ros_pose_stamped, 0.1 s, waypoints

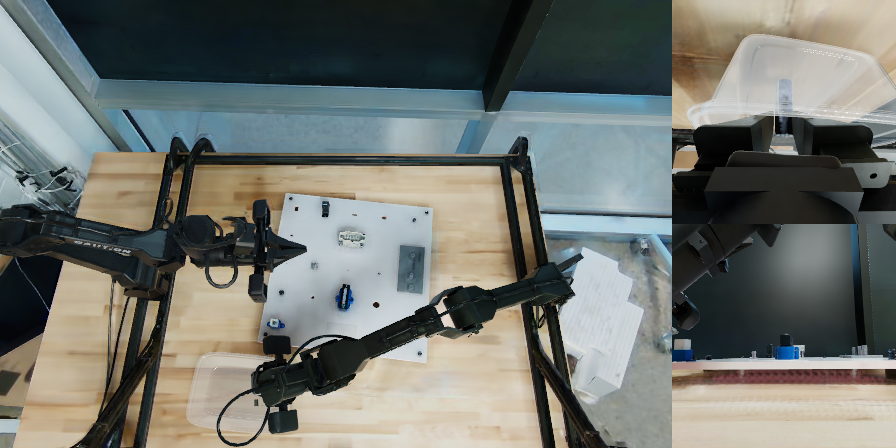R 641 214 43, 71 9 -70, -13 99 -1, 16. Camera 467 283 1053, 1 -41 -91, -100 0 -1
pose: {position: {x: 0.6410, y: 0.2138, z: 0.0430}, orientation: {x: -0.064, y: 0.920, z: 0.022, w: 0.385}}
gripper: {position: 0.0156}

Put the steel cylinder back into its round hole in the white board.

pose: {position: {x: 0.6207, y: 0.2118, z: 0.0982}, orientation: {x: -0.065, y: 0.920, z: 0.026, w: 0.386}}
gripper: {position: 0.0000}
